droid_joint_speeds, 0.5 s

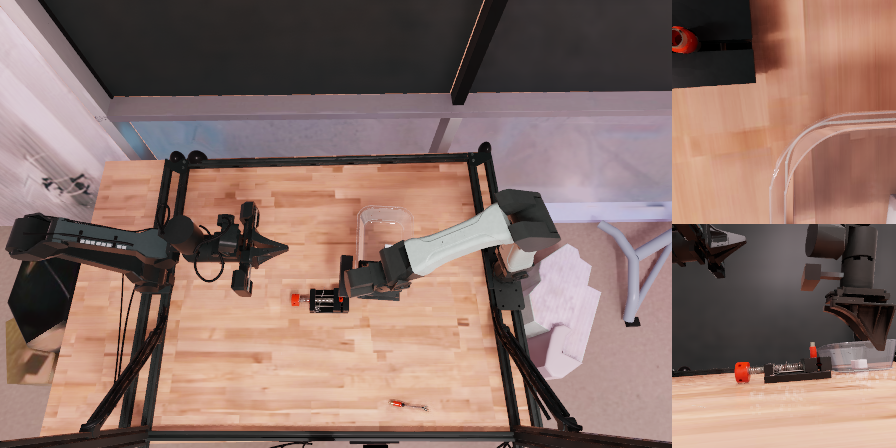R joints 12 105 71 -51 12 14, 302 37 53, 12 -19 -97, -7 -98 18, 38. Camera 441 312 1067, 0 -40 -92, -100 1 0

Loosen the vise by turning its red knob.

[0.14, 0.18, 0.44, -0.16, 0.27, 0.00, 0.49]
